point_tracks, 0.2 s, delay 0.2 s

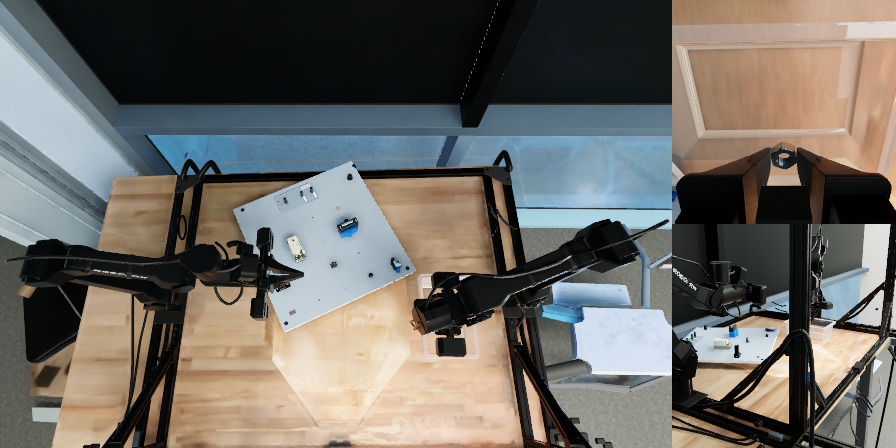R 249 228 979, -7 37 92, -2 93 -38, 20. Camera 1079, -3 -38 -92
0: (456.2, 309.6, 0.868)
1: (438.6, 310.2, 0.987)
2: (439.8, 326.9, 0.972)

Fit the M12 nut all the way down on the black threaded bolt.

0: (437.3, 288.2, 0.856)
1: (420.9, 297.8, 0.969)
2: (425.3, 305.3, 0.962)
